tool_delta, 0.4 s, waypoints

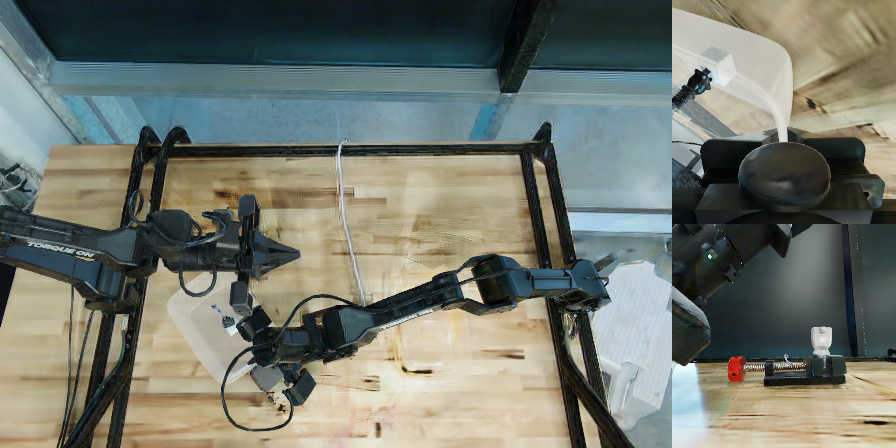R -162 983 164, -70 71 -7, 55 48 -69, 5. Camera 1031, -1 91 42, 100 1 0

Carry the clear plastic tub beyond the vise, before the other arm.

R500500499500500500532
